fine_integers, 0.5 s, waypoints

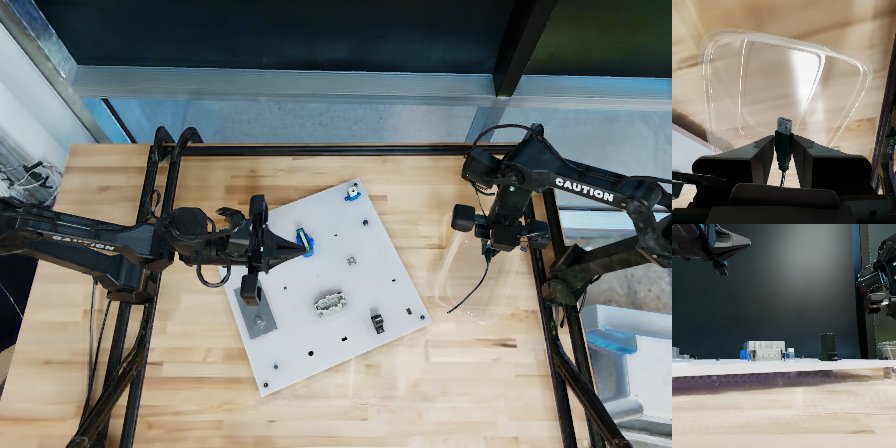R 161 -68 100, 9 37 -92, -97 26 1, 16. Camera 476 293 1029, 0 -42 -91, -100 1 -1
16076,-6771,9974,-17101,22308,3516,1572

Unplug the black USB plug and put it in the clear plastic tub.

16076,-6771,6974,-17063,22328,3555,0
